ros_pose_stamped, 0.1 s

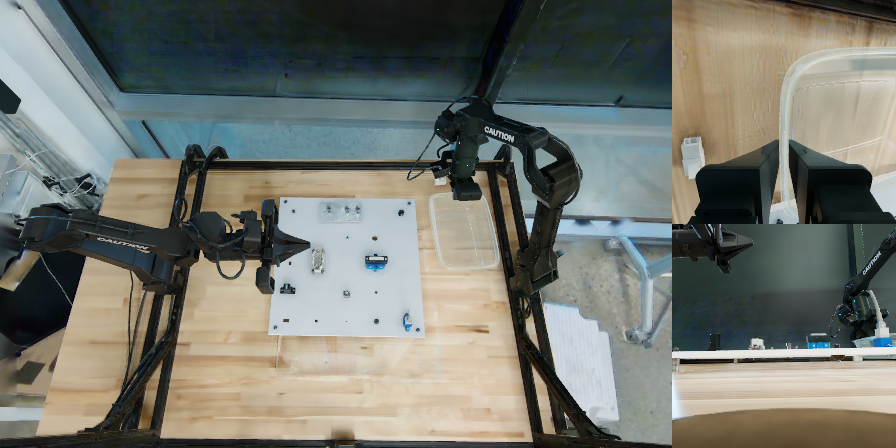R 156 -242 62, -2 35 -94, -5 93 35, 6. Camera 474 304 1031, 1 -43 -91, -100 -1 0
pose: {position: {x: 0.1558, y: -0.2418, z: 0.0615}, orientation: {x: 0.028, y: -0.984, z: -0.178, w: 0.005}}
gripper: {position: 0.0061}

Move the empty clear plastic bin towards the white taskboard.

pose: {position: {x: 0.1576, y: -0.2091, z: 0.0685}, orientation: {x: 0.025, y: -0.984, z: -0.178, w: 0.002}}
gripper: {position: 0.0000}
